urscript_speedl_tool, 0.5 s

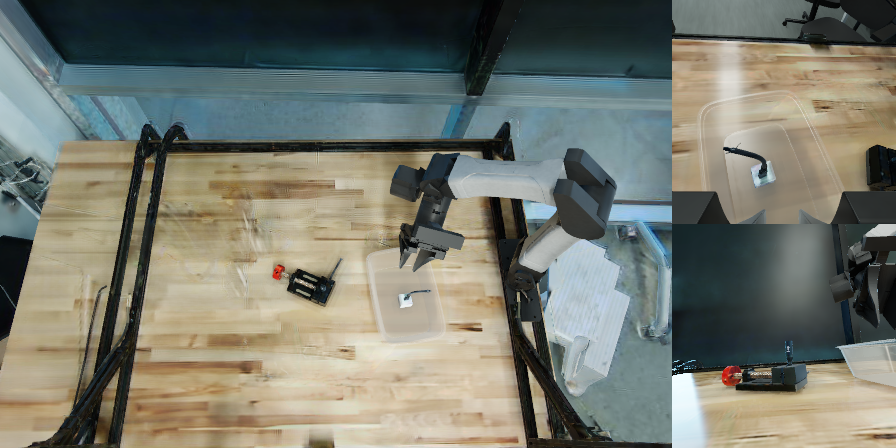R 166 973 325, -26 60 -75, -96 -18 19, 28. Camera 1071, 1 92 40, 100 -1 0

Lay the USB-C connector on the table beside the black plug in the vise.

speedl(in_tool([0.000, -0.002, 0.001, 0.01, 0.00, 0.00]), a=5)
rq_move(152)
